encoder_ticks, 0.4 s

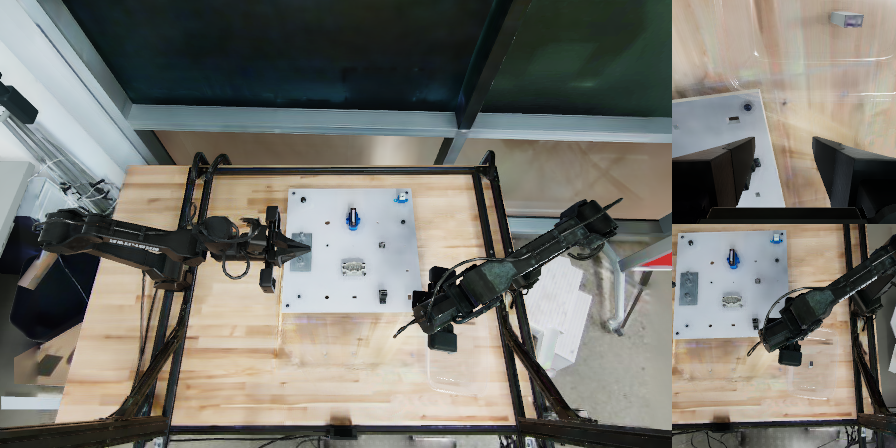R joints 28 83 62 -60 6 35, 250 115 123, 18 -1 -98, 13 99 2, 45. Camera 477 301 1030, 0 -43 -90, -100 0 0
2367,2988,2753,1367,2111,2446,45

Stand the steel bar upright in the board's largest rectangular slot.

2389,3070,2791,1310,2052,2478,45
